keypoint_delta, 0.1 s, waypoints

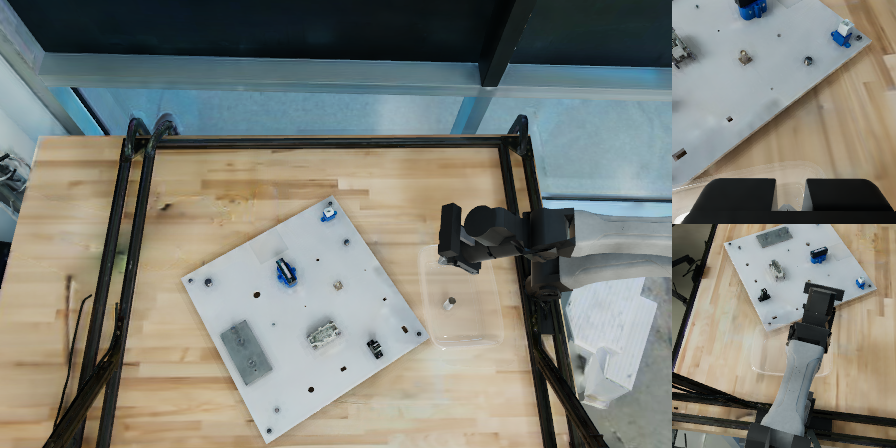R 233 981 334, -66 75 10, 14 0 99, 0. Camera 1072, 1 92 39, 100 -1 0

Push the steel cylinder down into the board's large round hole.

R498504501492493508494493507
